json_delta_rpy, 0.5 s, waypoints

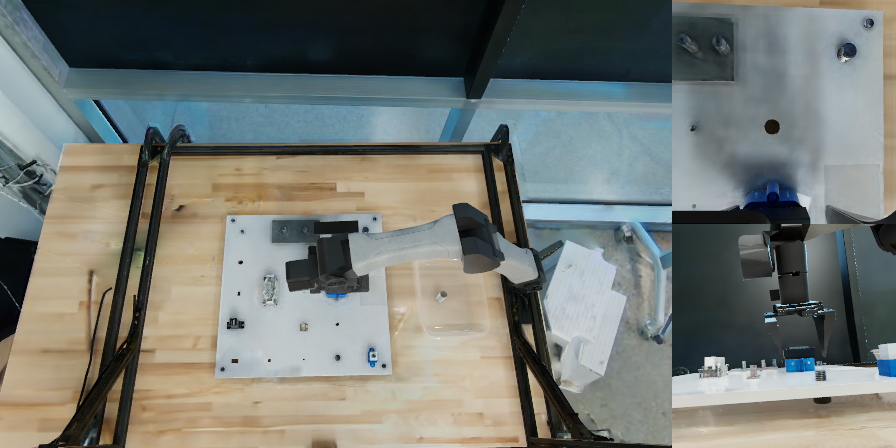R 427 27 61, -5 -35 -94, -100 -2 7, 74. Camera 454 310 1070, -2 -40 -92, -100 0 2

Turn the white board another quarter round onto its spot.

{"arm": {"position": {"x": 6.3, "y": 1.9, "z": -12.1}, "rotation": {"roll": 0.5, "pitch": -2.5, "yaw": 0.7}}}
